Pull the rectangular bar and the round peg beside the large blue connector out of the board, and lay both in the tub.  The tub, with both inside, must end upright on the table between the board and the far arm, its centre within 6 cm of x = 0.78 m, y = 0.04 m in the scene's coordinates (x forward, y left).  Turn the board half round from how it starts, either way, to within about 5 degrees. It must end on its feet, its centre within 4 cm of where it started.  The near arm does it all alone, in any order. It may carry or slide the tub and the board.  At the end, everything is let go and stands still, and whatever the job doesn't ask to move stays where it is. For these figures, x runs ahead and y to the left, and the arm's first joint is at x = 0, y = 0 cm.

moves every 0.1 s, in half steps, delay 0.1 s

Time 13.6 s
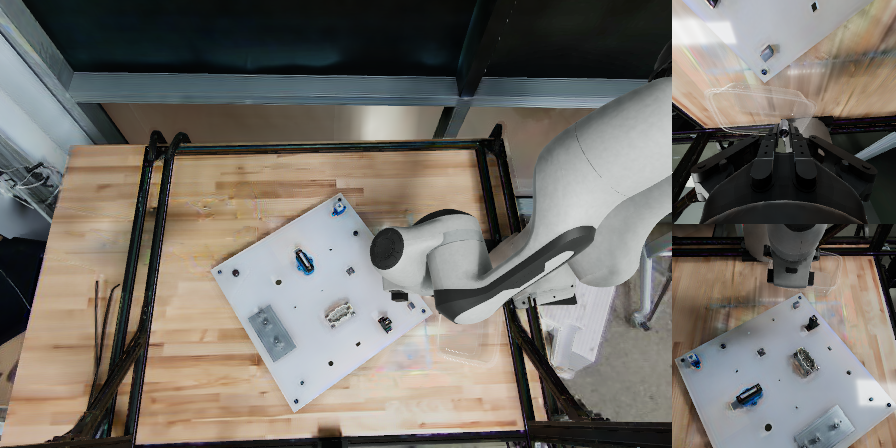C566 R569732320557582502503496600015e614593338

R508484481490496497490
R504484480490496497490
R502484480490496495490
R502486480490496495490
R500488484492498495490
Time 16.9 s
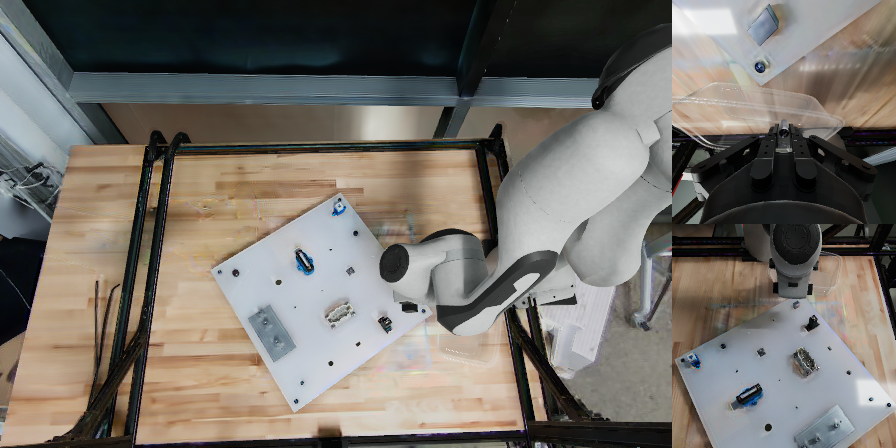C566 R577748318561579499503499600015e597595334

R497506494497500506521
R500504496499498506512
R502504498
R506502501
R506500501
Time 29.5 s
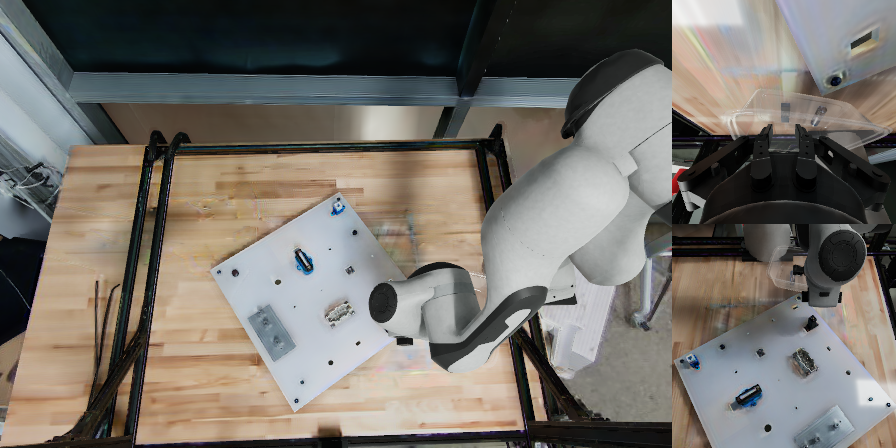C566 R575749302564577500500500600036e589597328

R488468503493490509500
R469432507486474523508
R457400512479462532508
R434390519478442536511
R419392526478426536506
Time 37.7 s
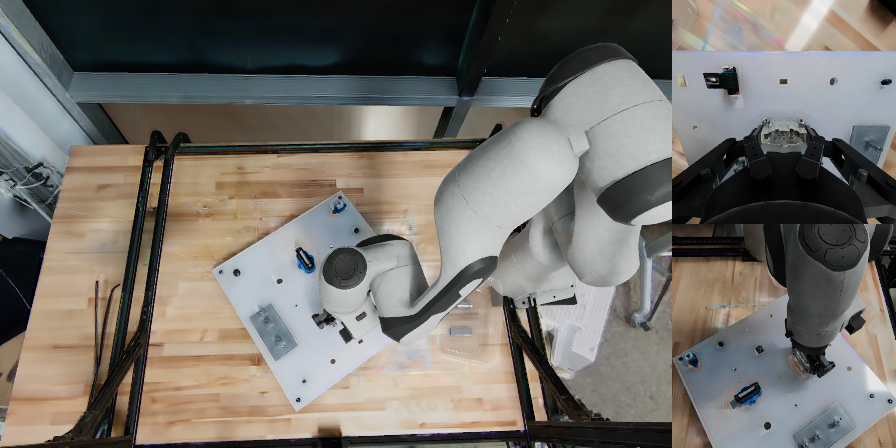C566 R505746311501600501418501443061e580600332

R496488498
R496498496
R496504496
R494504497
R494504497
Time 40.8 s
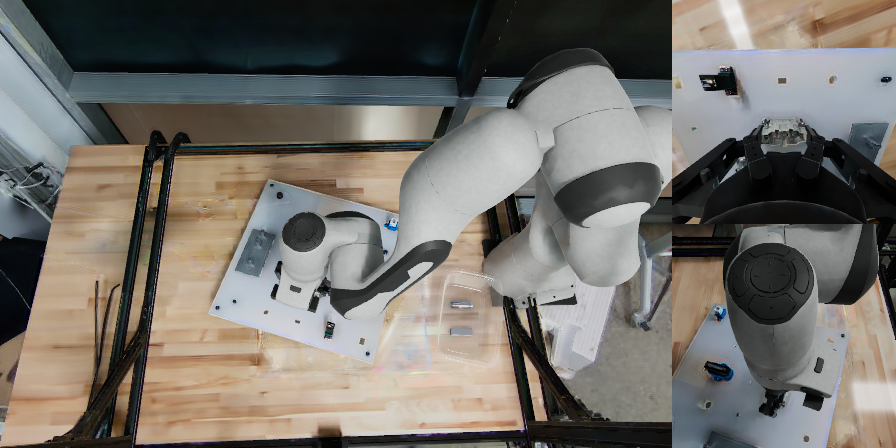C566 R485745325498600499406498534061e572604333

R469506531501570494490e474516503
R471506531501570494490e476514503
R474506533501570494490
R476506534501570494490
R478506536501572494490
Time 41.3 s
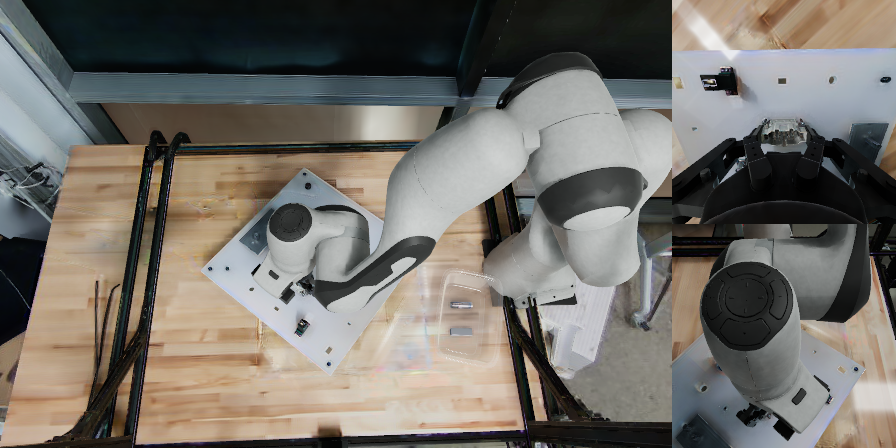C566 R480745329498600499424499565061e569606333

R480506536501572494490
R482506534501572494490
R485506533501570494490
R487506529501570492490
R489506527501570492490
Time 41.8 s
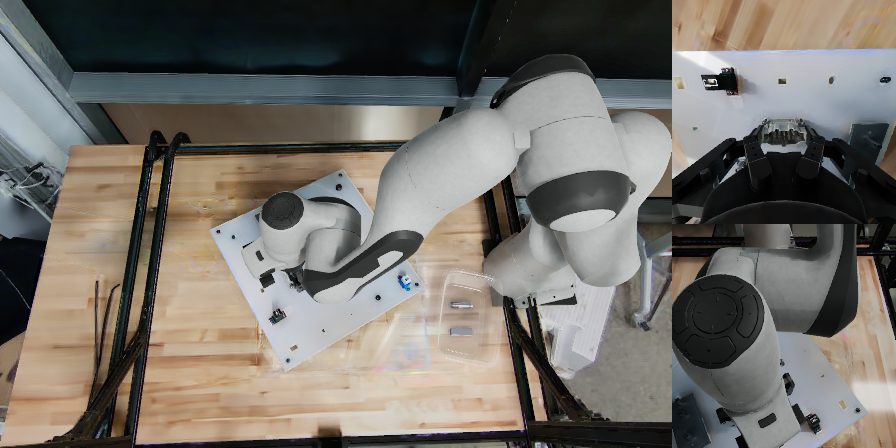C566 R476744334497600500453499588061e567607333

R493506525501570492490
R495506528501570494490
R497506528501572494490
R499506528499572494490
R501506526499572494490
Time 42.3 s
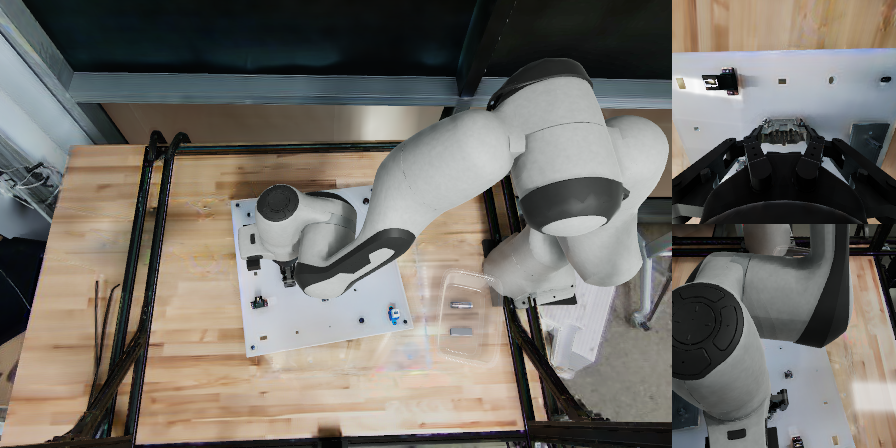C566 R474744338497600500488500599061e566608332

R503506526499570494490
R507506525501570492490
R510506523501570492490
R512504523501570494490
R514504524501570494490
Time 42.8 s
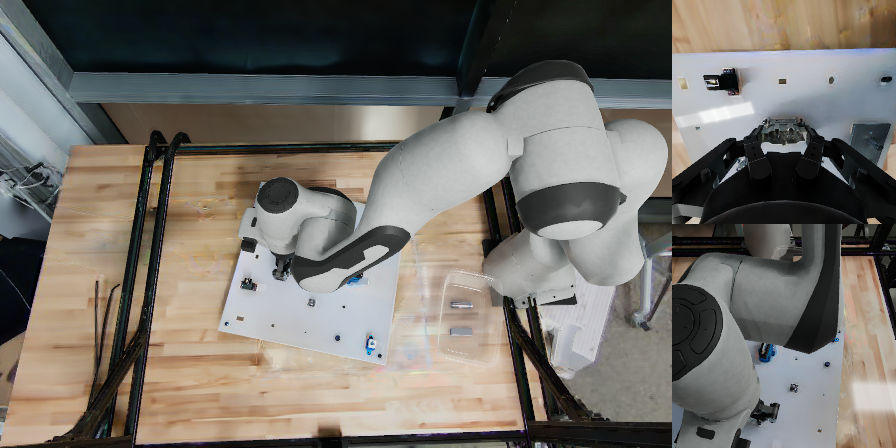C566 R474745341498600500524501597061e565608332

R518502524501570494490
R524502525499572494490e504496502
R528502523499572494490e508494503
R532502523499572494490
R532500523498566496490
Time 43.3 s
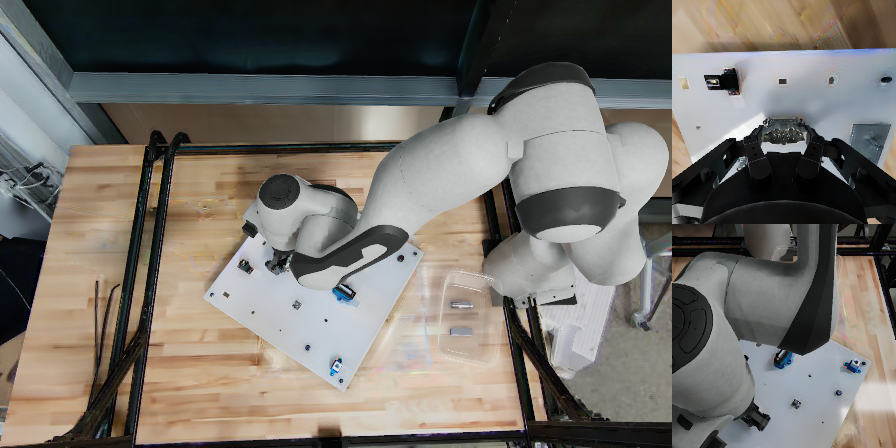C566 R475745344498600500558501582061e565608331

R532496523500560496490
R530494521500552498490
R526492517500546498490
R523490514500536498490
R521490514500530498490
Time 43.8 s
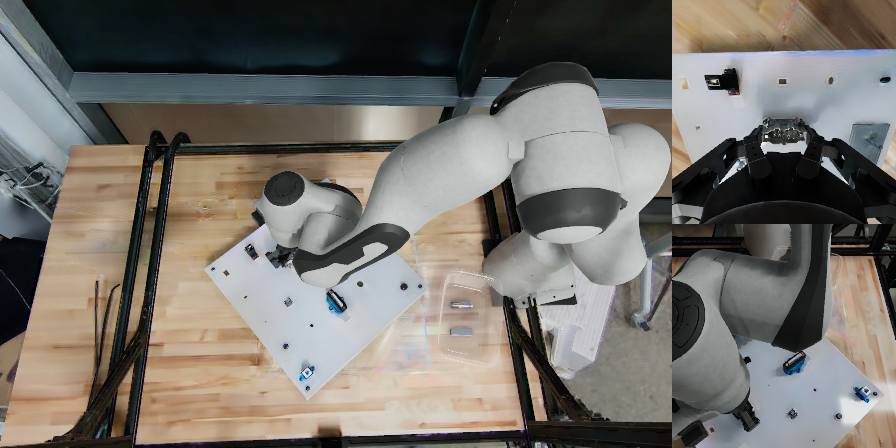C566 R478747346500600500578500563061e566608330

R516490516500522500490
R514490516500518500490
R514490516500516500490
R513490513500514500490
R511490511500512500490
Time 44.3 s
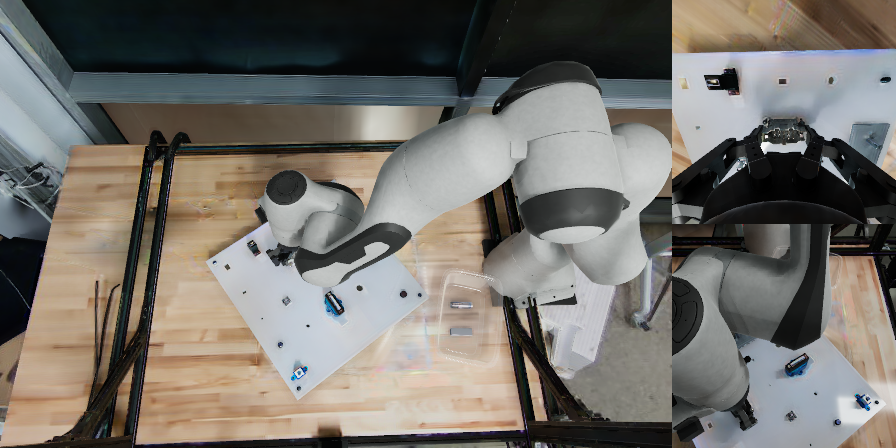C566 R479746346500600500582500557061e566608330

R509492509500506500490
R506496505
hold
hold
hold
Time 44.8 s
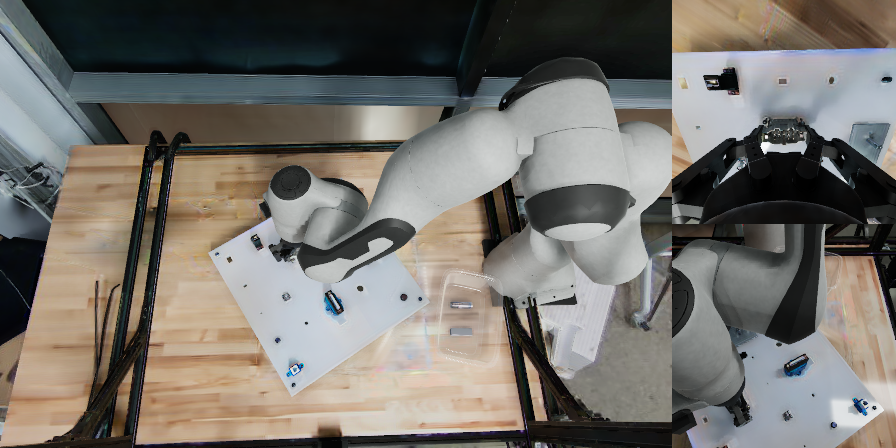C566 R481745348500600500585501553061e568607331

hold
R498508498
R498518498
R498524500
R498530498
R498532500
R498534500
R496534500
R496532500
R496530500502496500524
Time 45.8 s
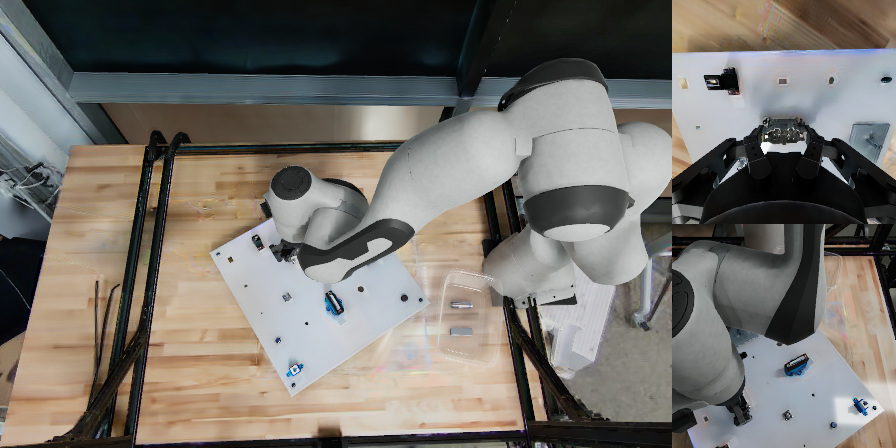C566 R481746348500600499585500553061e568607331

R496528500502496500524
R496528498502496500524
R500532498500496498518
R506538501500496496509
R508538505503498494500
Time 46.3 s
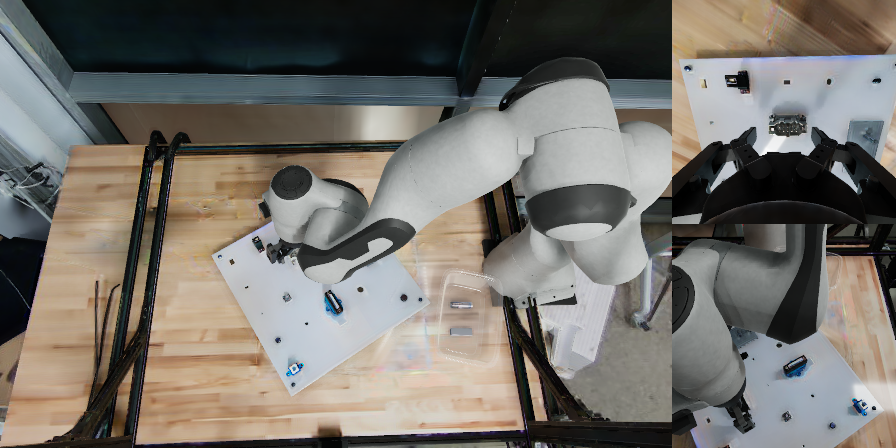C566 R480745347498600499585502553085e568607331

R505534509
R501524508
R495510506
R492498501
R492492499
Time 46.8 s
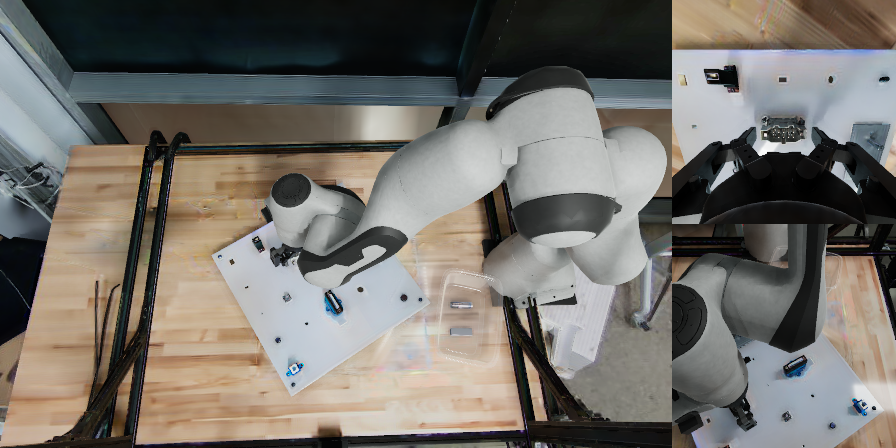C566 R481751348501600500584499554085e565609330

R496492498
R502476498
R506462499
R512420497
R519380496
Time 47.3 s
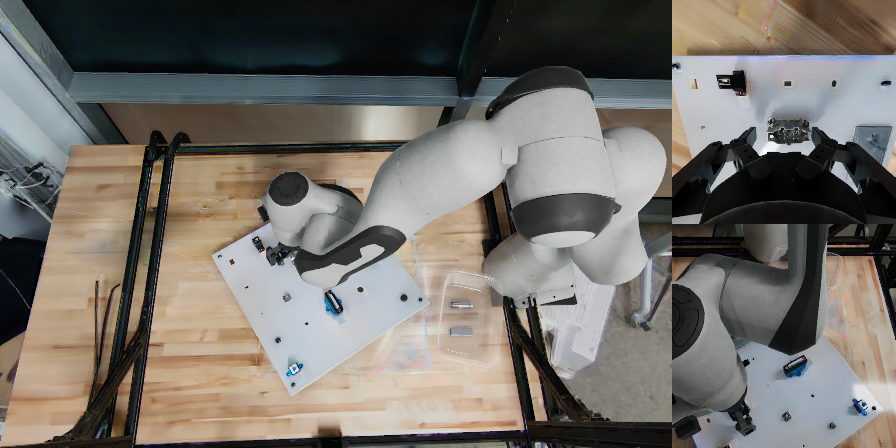C566 R479749348499600500584501554085e566608330

R563370478503516492493
R607376457505530486493
R658422434508544481487
R691466420508550479492
R708500417508552477486
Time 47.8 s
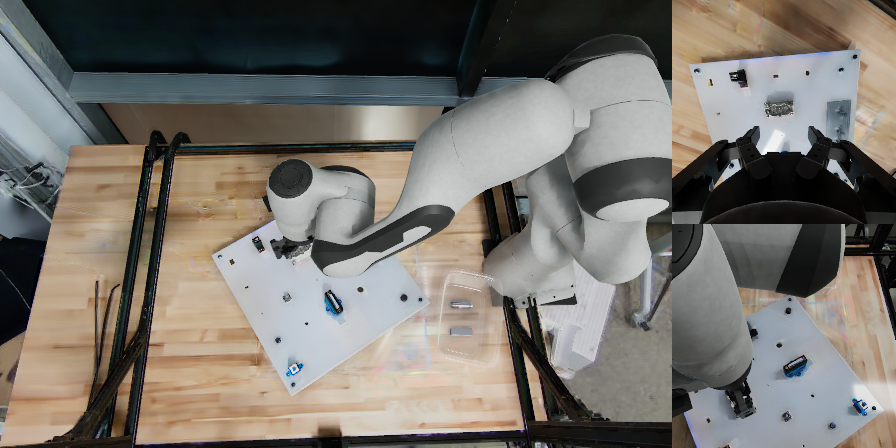C566 R488730343504600503590495543072e581600334

R711514422508554477492
R709514425506554477487
R703510427506554477493
R701506427506554477484
R699506426505554476490
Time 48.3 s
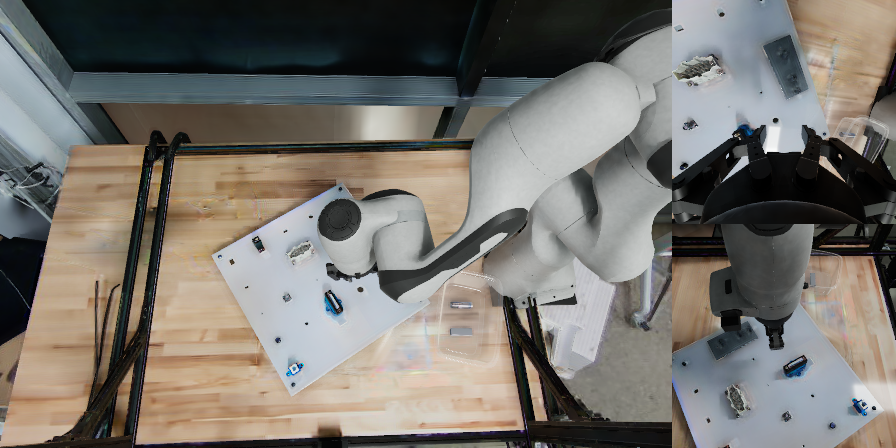C566 R520733328521598503597479512054e597595340

R689504427502552478485
R678504430500548478493
R647502445500538482491
R617500458499530486500
R579498474501520492500
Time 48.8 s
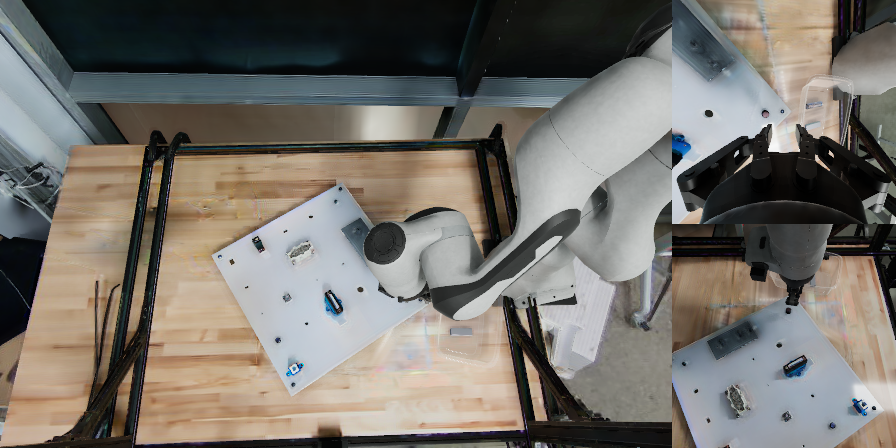C566 R548736316533594497593467485036e608593346

R554496484501514494500
R537494490500508496500
R529496491500506496500
R529496493
R529498495
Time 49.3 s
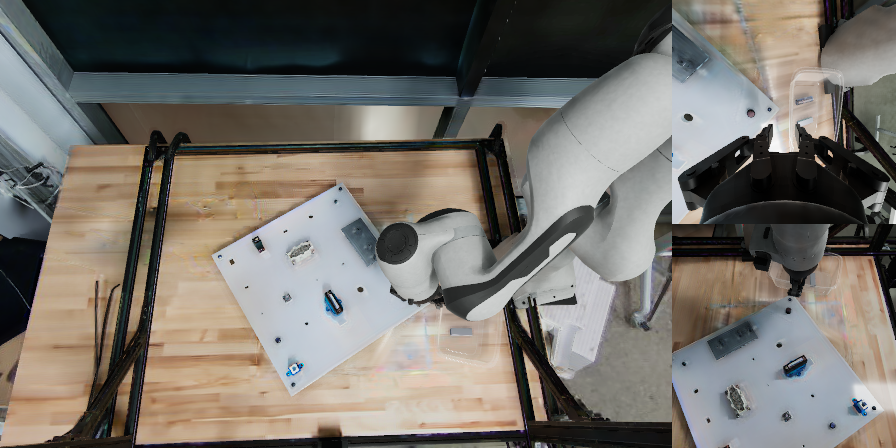C566 R553736314535594494591465479036e612594348

R527498495
R519498496
R508498499
hold
hold
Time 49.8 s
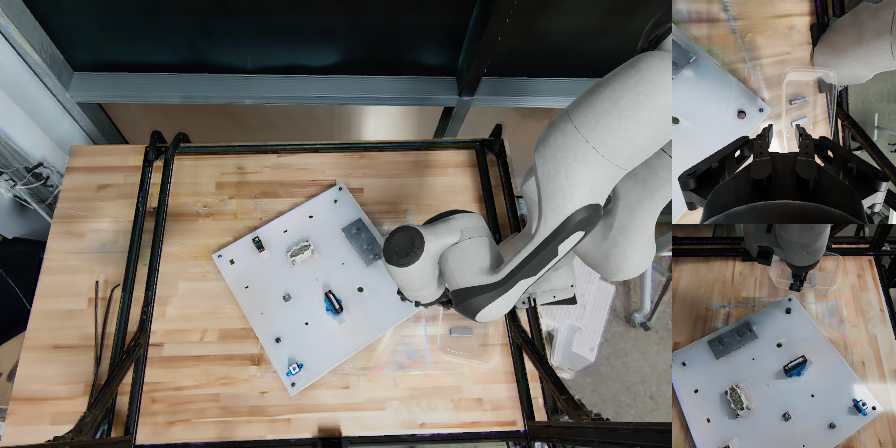C566 R557735313536593494590464478036e613594350

R498500504
R498502504
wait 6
R504520500
R512538499500498502500
R521562496
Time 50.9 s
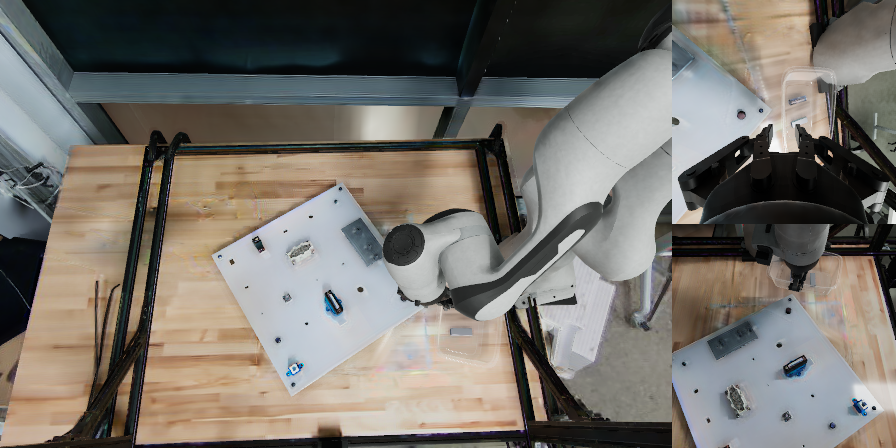C566 R557736314536593494590463477036e613594349

R525582495
R525582495498500504492
R521576496498500504492
R510556499500500504490
R504540498
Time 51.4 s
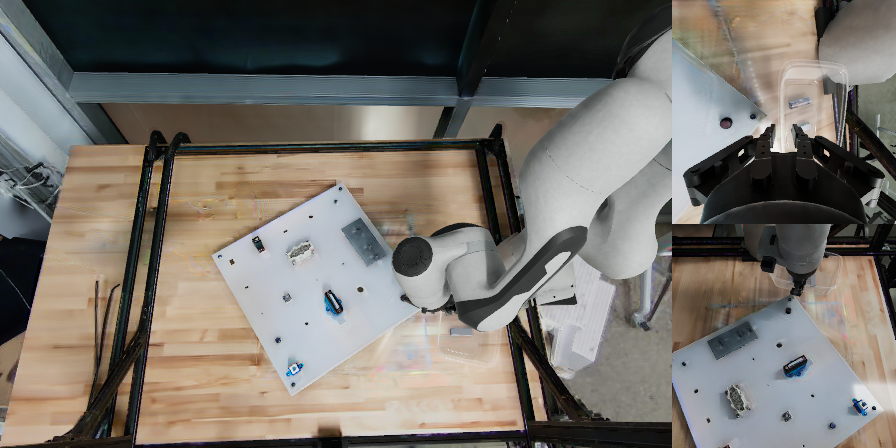C566 R562747313536593495591464478027e605594344

R496524500498500504491
R494516497498500504495
R494510497
R492508497
R492508497
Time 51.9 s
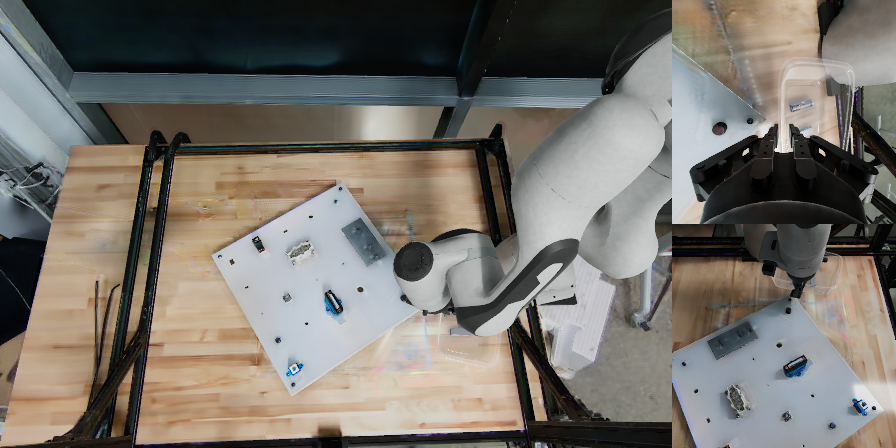C566 R563750313536593496591464478017e601594340

R492508497
R494508497
R498506500
R500504500
hold
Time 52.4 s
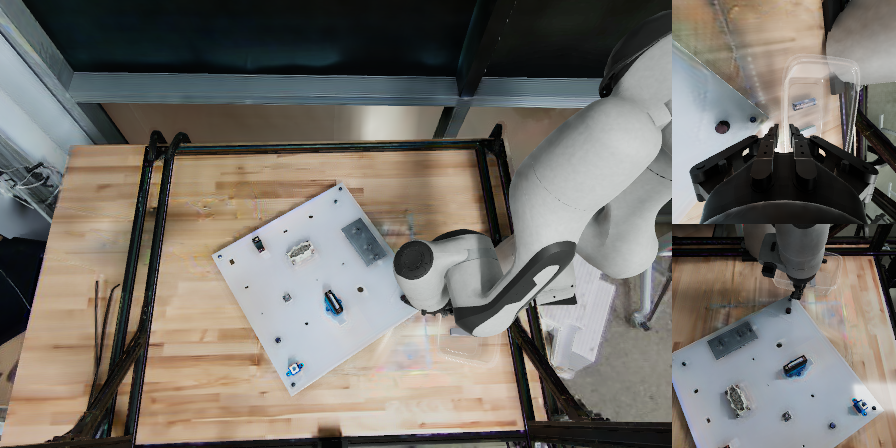C566 R562751313534594494591465478017e601594340

R502500498498500500482
R502498498498500500482
R502498498500500500486
R502498500500500500491
R500498500500500500493
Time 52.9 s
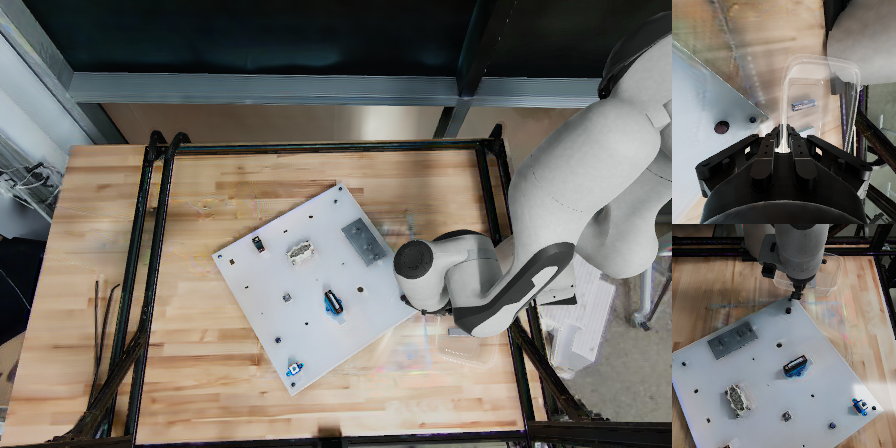C566 R562751313534594494591465479007e601594340

R500498500500500500493
R500498500500500500493
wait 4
R500486500
R498474500
R492444499
R490416501
R476372499
R464338498500502502493
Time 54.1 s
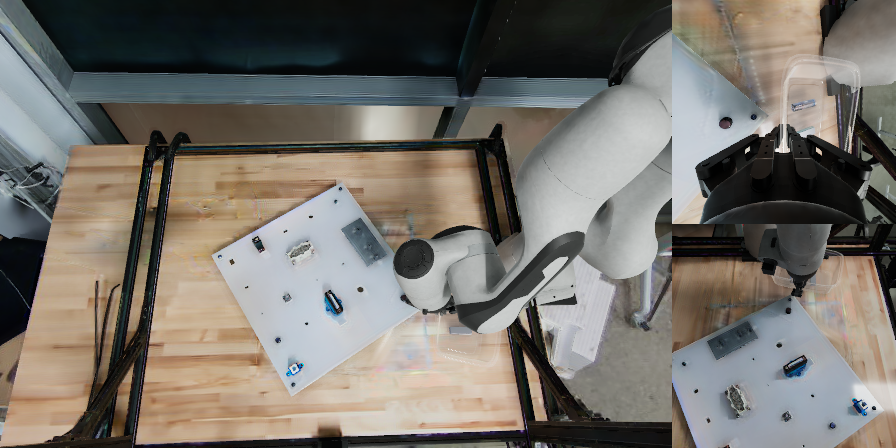C566 R561746313535594495591465480007e606594344

R432338501500478504493
R407352506500456504493
R390400511502434502493
R382444514504420498493
R378480513509410495493
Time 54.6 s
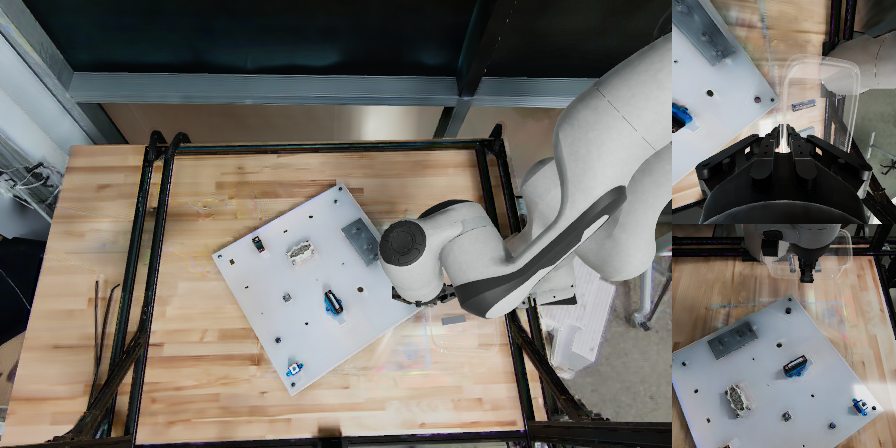C566 R548721312531595499595469501007e619595353

R376500513511406493493
R372506513513404491493
R370506514511404491493
R366502516511406493493
R364500516509406493493
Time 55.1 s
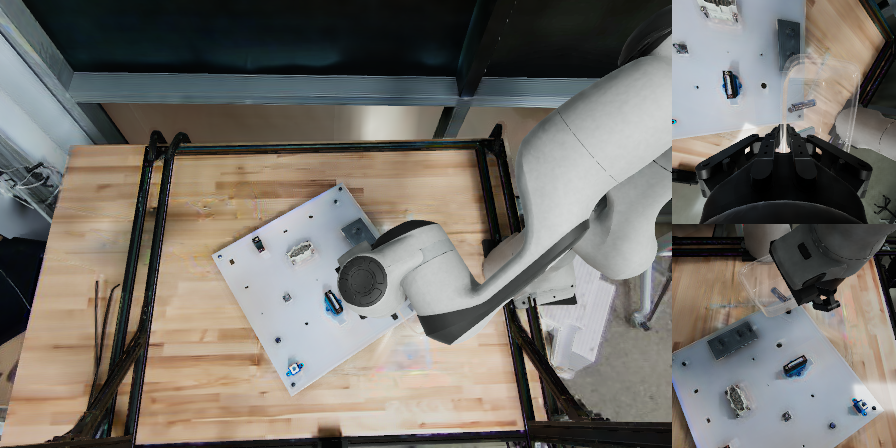C566 R527720313524595518579470554007e604594342

R362498516509406495493
R360498513506406497493
R358500513506406499493
R360500513506406499493
R360500515506406499493
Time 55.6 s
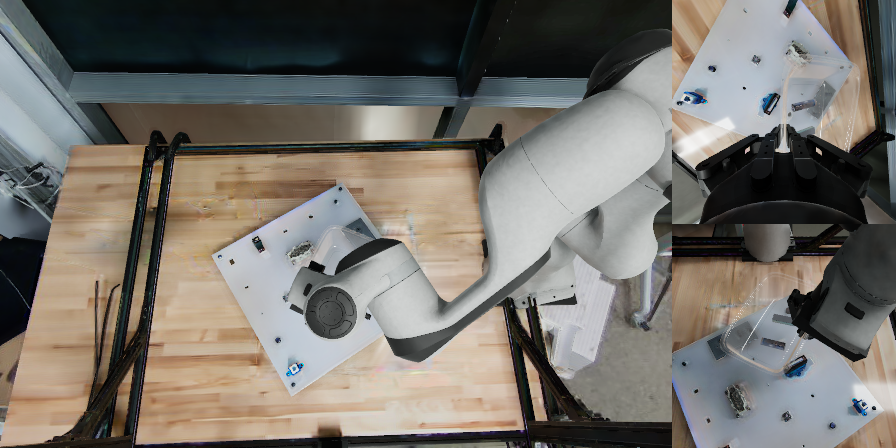C566 R505720313510595530535468588007e593596333

R359498517506406499493
R359498519506406499493
R357498521506408501493
R357498521506408501493
R357498521508406501493
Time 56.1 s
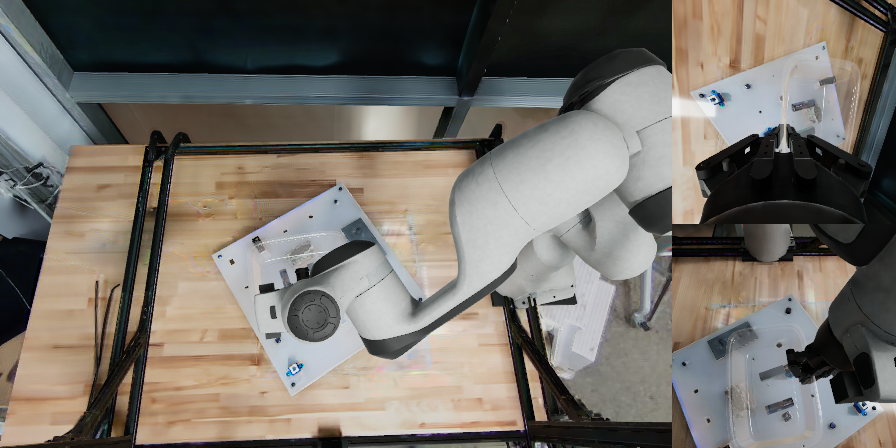C566 R483720313490595530479469593007e585599328

R357498519508406501493
R357500519508406501493
R358500515506406501493
R358502511504408500493
R358502509504408500493
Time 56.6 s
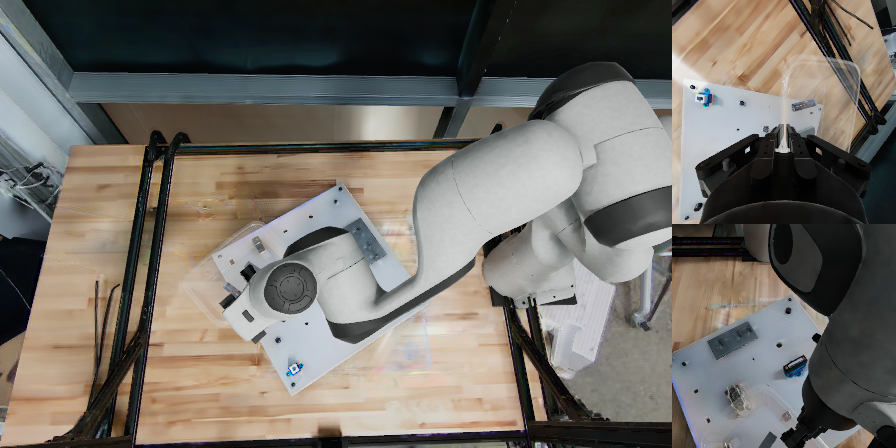C566 R461720315474594520430467564007e576603326

R356504507502408500493
R356520507502408502493
R355536505502408502493
R379572505502428502493
R403604506500448502493e393590541
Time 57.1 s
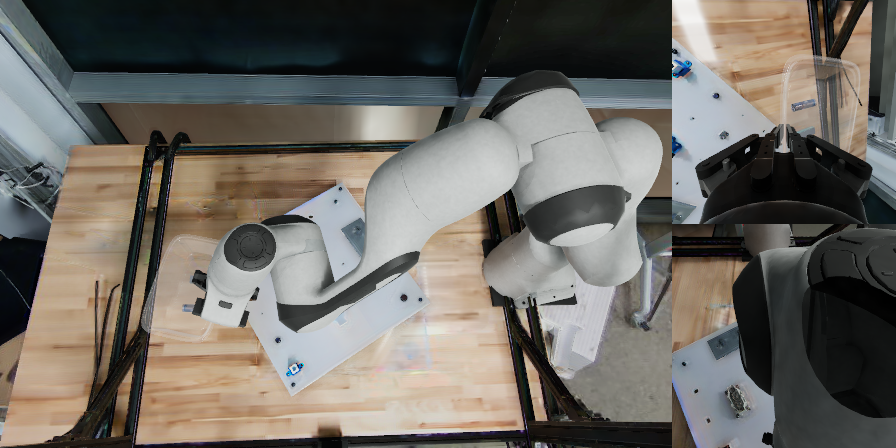C566 R441722315467594503407467514007e563610330

R432604501498470502493e414580529
R452592499498484502493
R462552502500492504493
R468518503500496504493
R469496505
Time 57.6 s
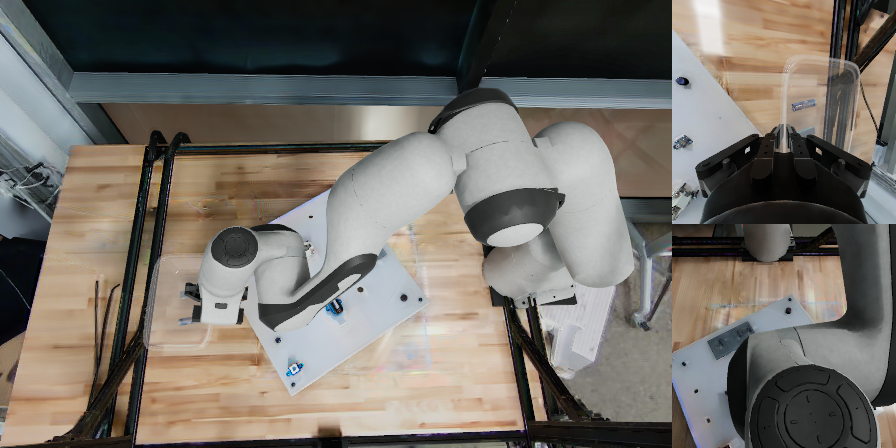C566 R434739315468595497405468499007e551621333

R473488507
R475488509
R479492512
R483496510
R489502509
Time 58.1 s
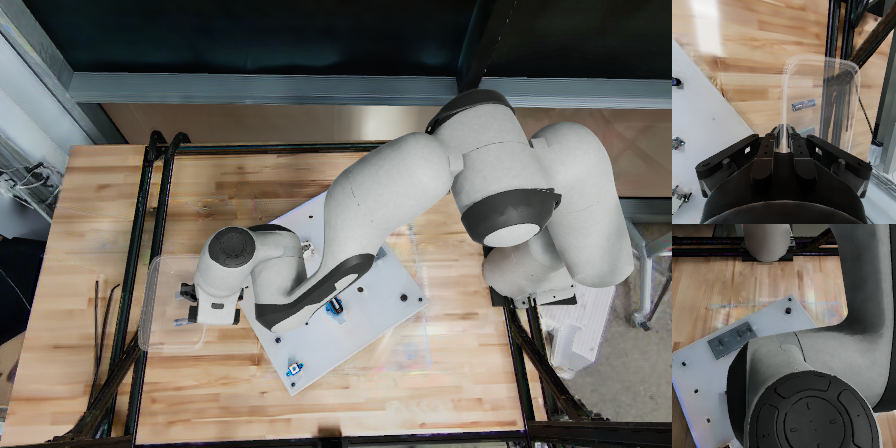C566 R431738315466594497406466499007e550622334

R494506503
R498506498
R500502496
R502500496
hold
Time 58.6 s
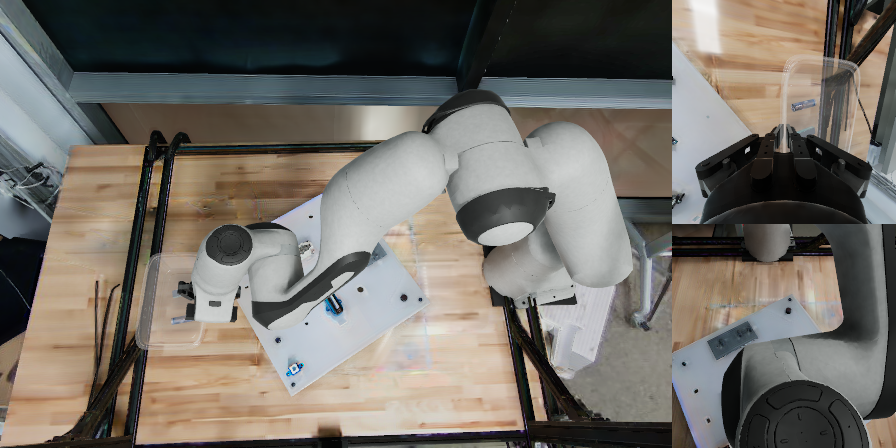C566 R430739316466594497406466498007e549623334

R502496500
R504498502
R504498502
R504498502
R504498502
R504498502
R502498502
R502496502
R502514502
R502530502
R502550502
R500568502500500498493
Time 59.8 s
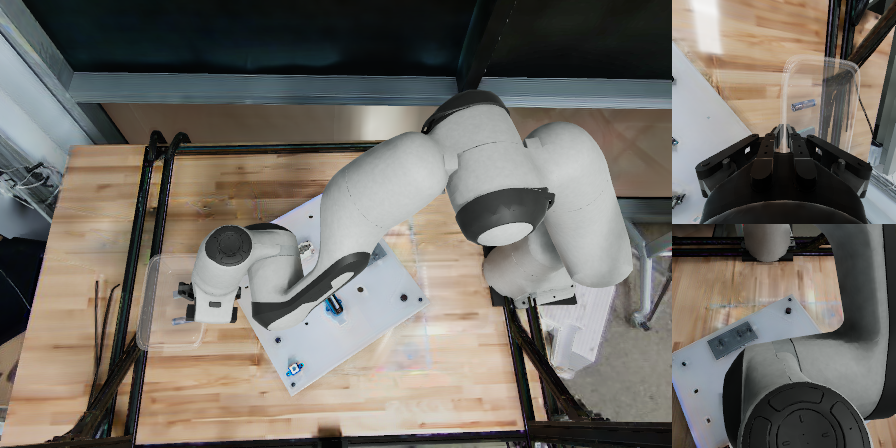C566 R430740316467594497406467498007e549624334

R498570500
R490564499
R484542498
R482524498
R482510498501500506527
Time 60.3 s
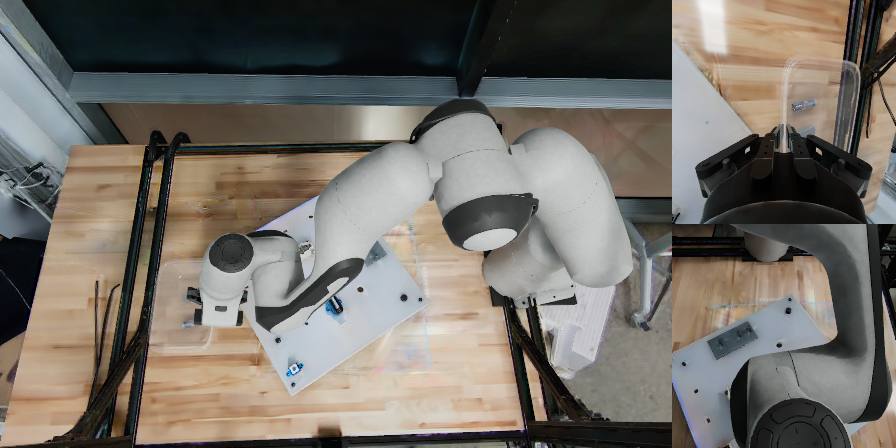C566 R433750316470595497405470498007e546628334

R482504498501500506527
R484506498499500506525
R488508499500500504516
R492512499500500504508
R496514498
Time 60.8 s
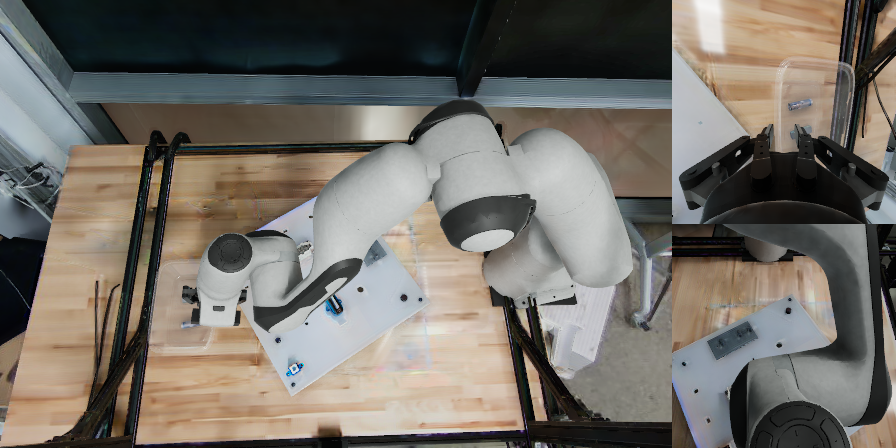C566 R431749316469595497405468497034e545628334

R498512498
R500506498
hold
hold
R500496502
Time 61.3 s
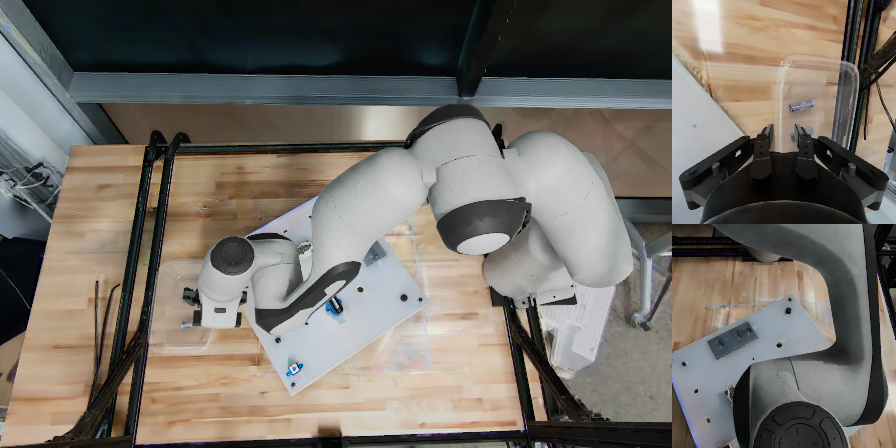C566 R430751316468595497405467497034e544630334

hold
R506484501
R512468501
R524430501502502498500
R536396502
R562362503505502492517
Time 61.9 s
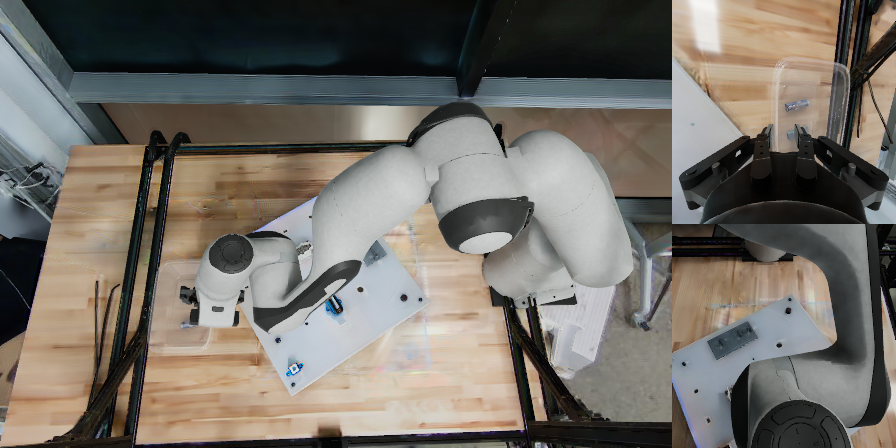C566 R429747316466594497406466497034e546627334

R586338505506502485517
R602340505504502478538
R614352506503502474529
R604390503501502476531
R593426500498502480522
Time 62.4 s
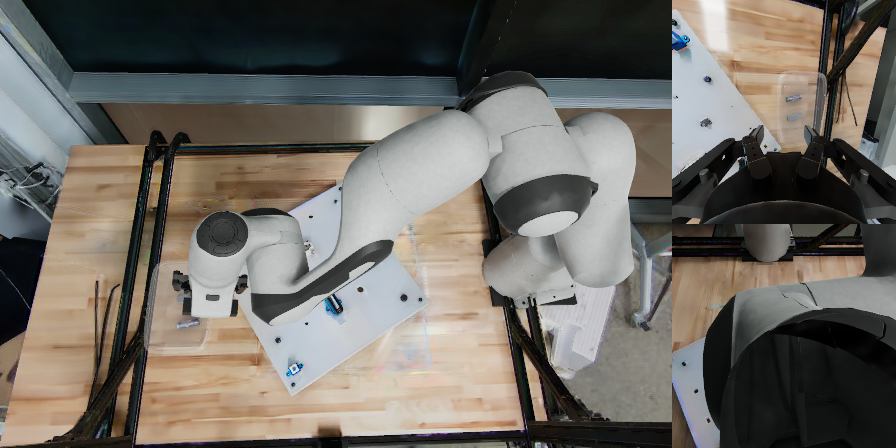C566 R436720316472596500404472497067e558613334

R571466497498500484514
R555492498497500488505
R542506498497498490500
R536508498497498492500
R532506497497498492500
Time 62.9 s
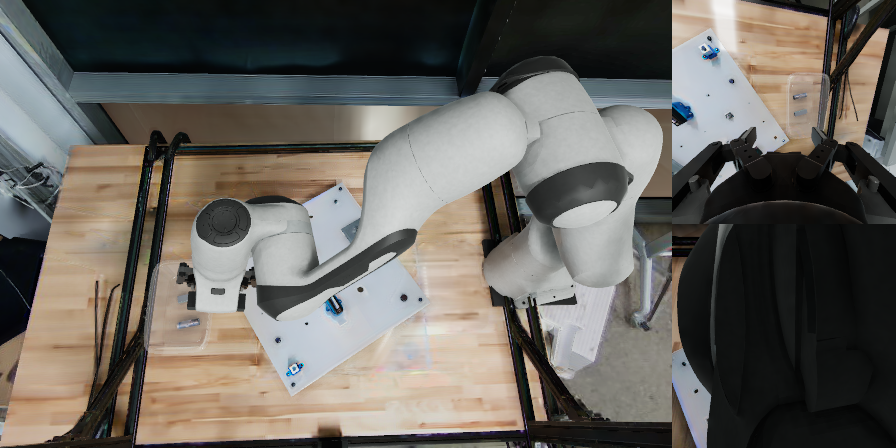C566 R443713317476597501403476497085e565608335

R530502497497498494500
R526498497497498494500
R520496500
R514494501
R506496501
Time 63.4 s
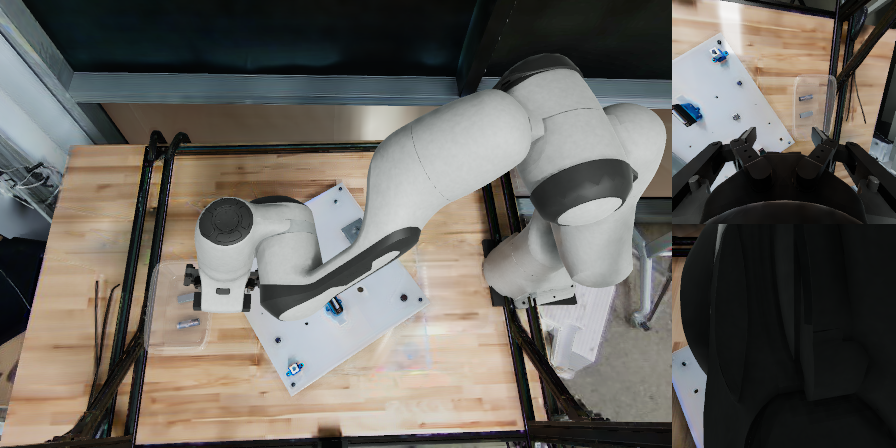C566 R446713316479598500402479497085e566607335

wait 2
R496504500
R496502500
R496502500
R496502500
R496502500
R496502500
R496502500
R496502500
R496502500
R496502500
R496502500
R496502500
R496502500
R496500500
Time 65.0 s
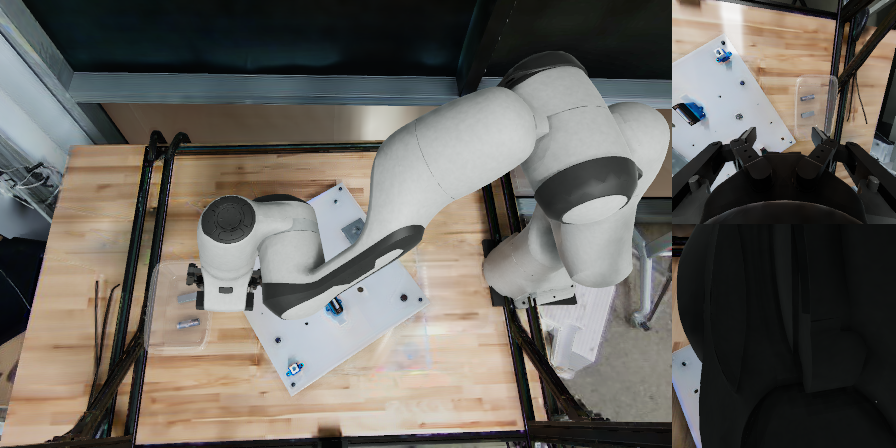C566 R447713316480598499402480497085e567607335

R494500499
R494498499
R494498499
R496498500
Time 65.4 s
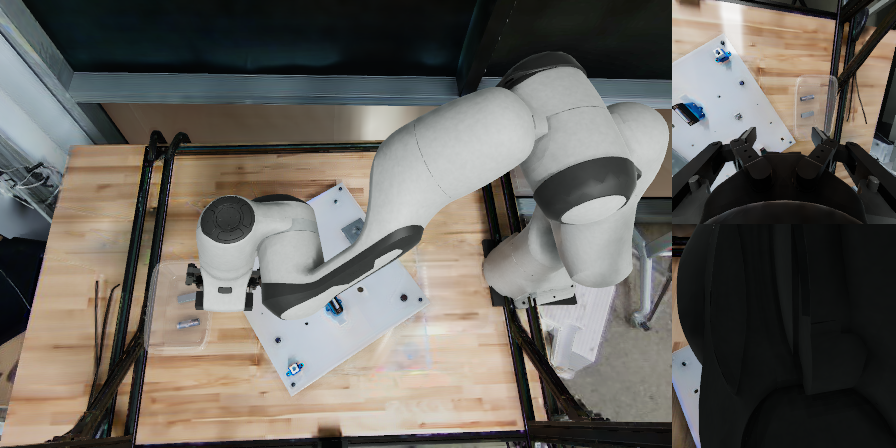C566 R447713316480598499402480497085e567607335

done
